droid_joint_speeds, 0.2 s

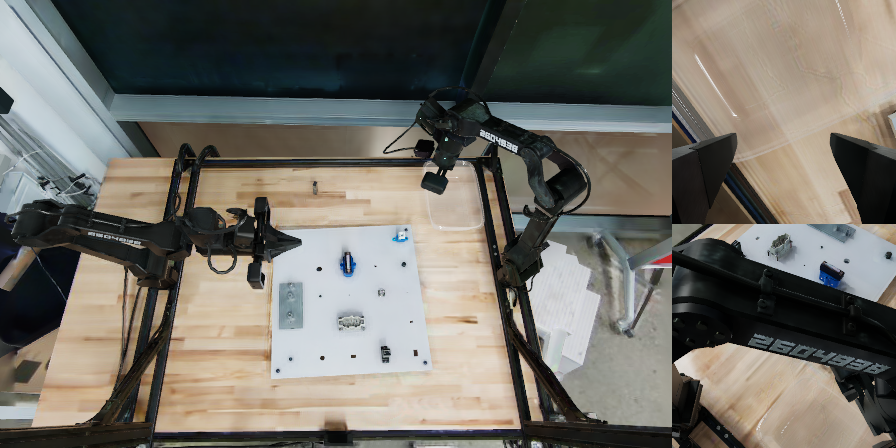R joints -54 100 79 -70 0 -28, 184 -253 109, -1 1 -100, 44 90 1, 70. Camera 466 316 1010, 0 -43 -90, -100 0 0

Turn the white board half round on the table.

[0.88, -0.32, -0.32, 0.01, 0.00, 2.29, 0.10]
